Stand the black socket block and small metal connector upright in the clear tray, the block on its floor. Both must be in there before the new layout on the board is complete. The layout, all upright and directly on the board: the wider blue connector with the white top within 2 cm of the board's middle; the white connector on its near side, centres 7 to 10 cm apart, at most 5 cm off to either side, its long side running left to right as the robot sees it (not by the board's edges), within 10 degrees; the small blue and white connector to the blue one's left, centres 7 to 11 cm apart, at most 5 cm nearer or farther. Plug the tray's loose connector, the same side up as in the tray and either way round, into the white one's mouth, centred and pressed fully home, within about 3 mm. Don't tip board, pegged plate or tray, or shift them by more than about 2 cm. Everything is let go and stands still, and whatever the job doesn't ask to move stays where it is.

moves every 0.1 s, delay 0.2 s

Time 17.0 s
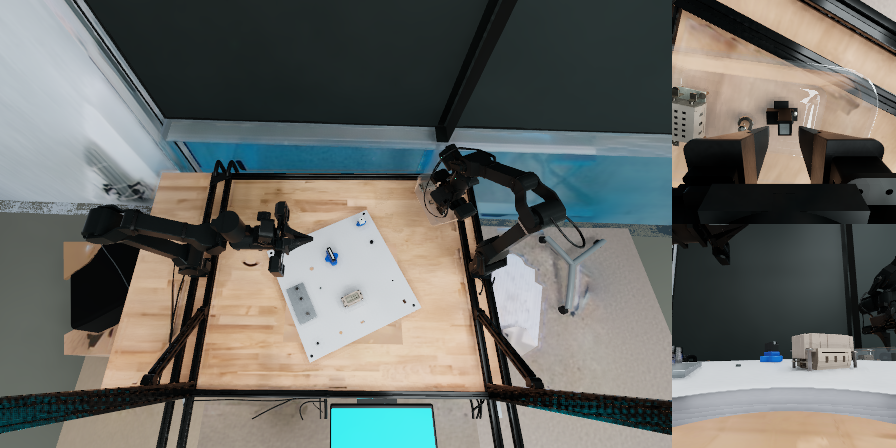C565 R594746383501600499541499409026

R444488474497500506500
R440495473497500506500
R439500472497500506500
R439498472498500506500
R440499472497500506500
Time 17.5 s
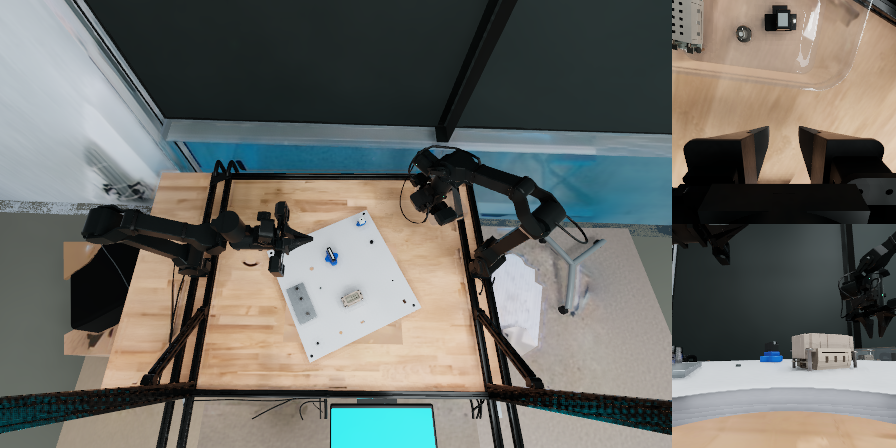C565 R568740370492600495541499409026

R439499472497500506500
R439499473497500506538
R439499472497500506538
R439498472497500506525
R439498472497500506506
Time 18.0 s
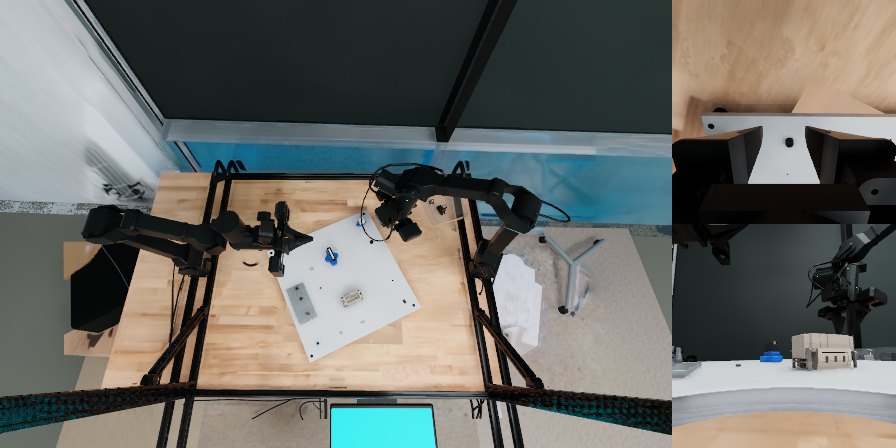C565 R538740357482598491541499409058

R439498472497500506500
R439498472497500506500
R445499475498500505500
R451498477498500505500
R466499485498500503500
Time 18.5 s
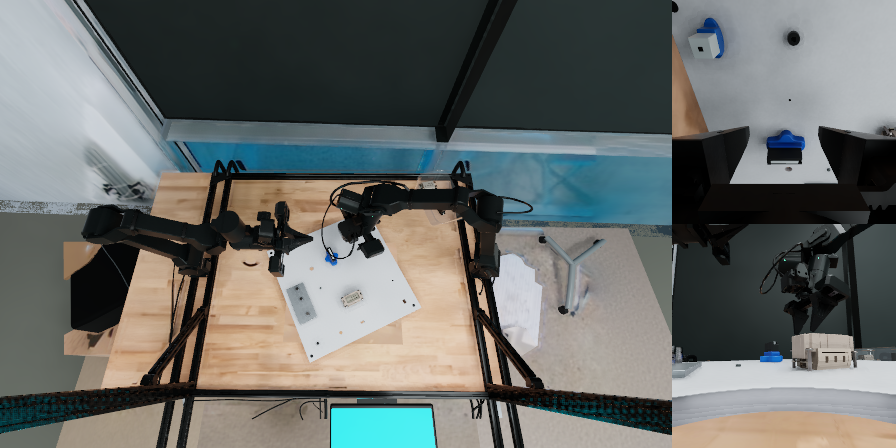C565 R508740343473595487541500409063

R479499490499500502500
R491500496
R497500498
R500500500
hold
